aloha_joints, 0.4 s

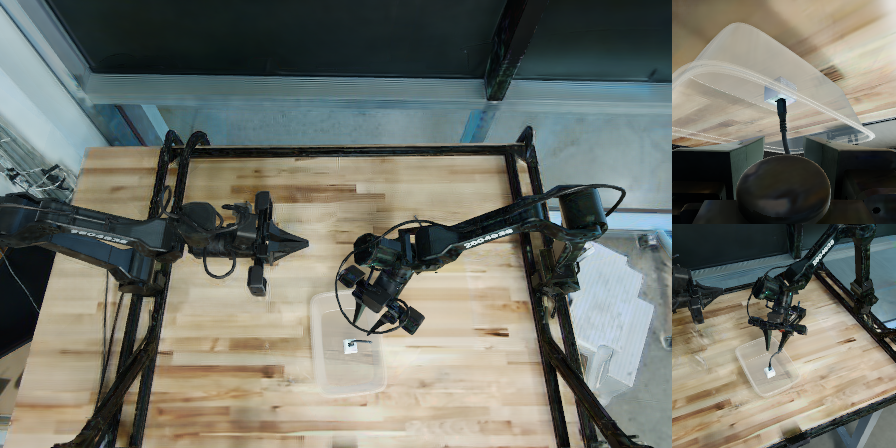R joints 1 105 61 -9 -36 -38, 424 111 83, 46 61 -65, -79 61 1, 33. Camera 466 324 1030, 2 -43 -90, -100 0 -2
[0.022, 1.833, 1.056, -0.165, -0.633, -0.670, 0.41]

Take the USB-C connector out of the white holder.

[0.079, 1.942, 1.091, -0.061, -0.598, -0.621, 0.41]
